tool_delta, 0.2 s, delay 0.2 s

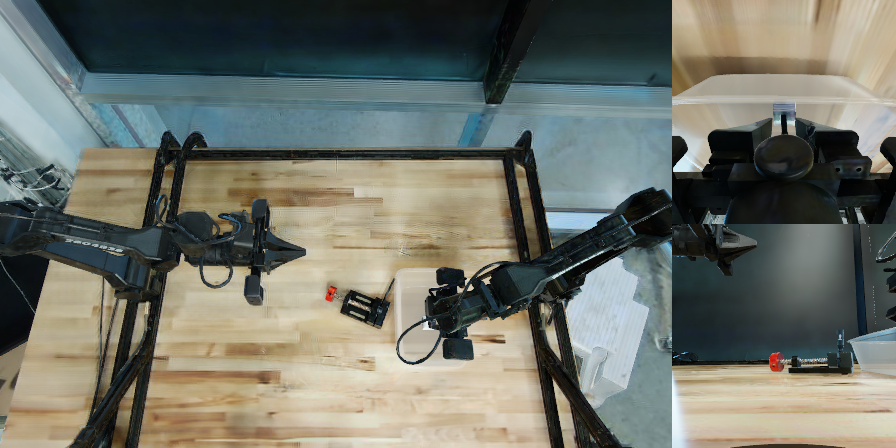R 209 992 219, -40 92 0, 0 0 -100, 27. Camera 1031, -1 91 41, 100 1 0

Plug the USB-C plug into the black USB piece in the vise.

R500500500500500500473
